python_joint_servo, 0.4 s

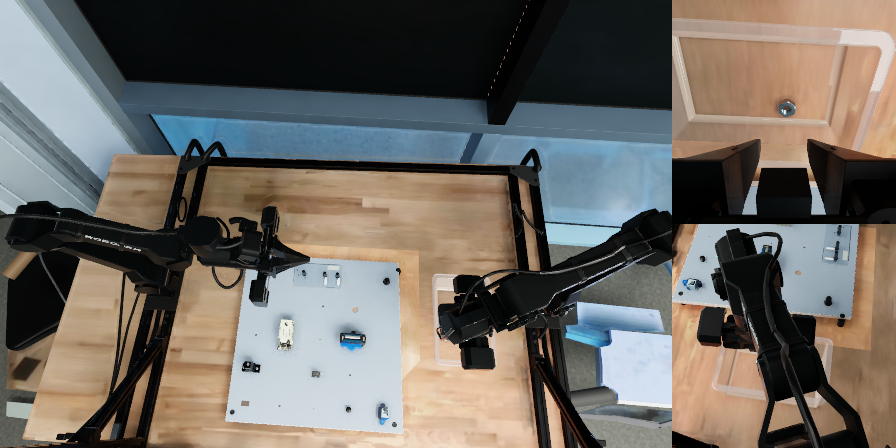R joints 25 71 46 -55 4 22, 207 85 91, 19 1 -98, -5 100 0, 37. Camera 438 284 1039, 5 -41 -91, -100 -7 -2
arm.servo_j([0.438, 1.245, 0.808, -0.959, 0.067, 0.379])
arm.gripper.move(0.037)

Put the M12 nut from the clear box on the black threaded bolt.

arm.servo_j([0.447, 1.261, 0.776, -0.913, 0.069, 0.411])
arm.gripper.move(0.036)
